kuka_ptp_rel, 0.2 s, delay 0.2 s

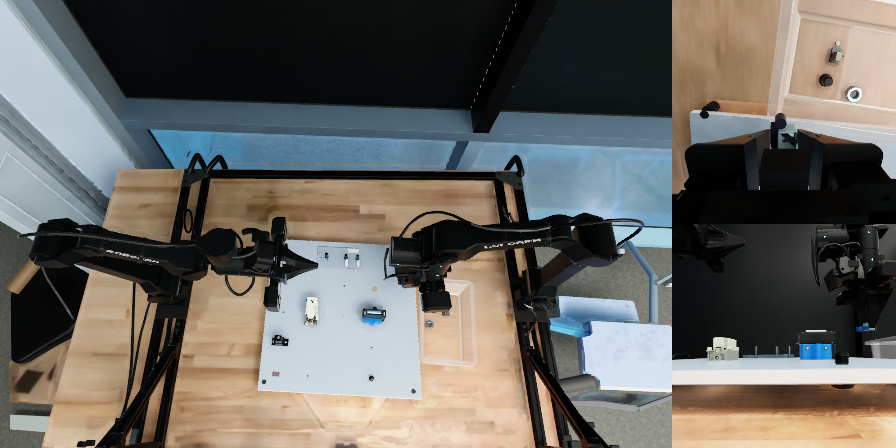R joints -4 93 68 -66 0 -9, 276 -19 102, -1 -1 -100, -8 100 -1, 23. Camera 485 293 1079, 1 -42 -91, -100 -2 0

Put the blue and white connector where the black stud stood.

PTP_REL {A1 -3.51, A2 3.81, A3 2.79, A4 0.97, A5 -0.39, A6 -2.61}
GRIP(8.5)
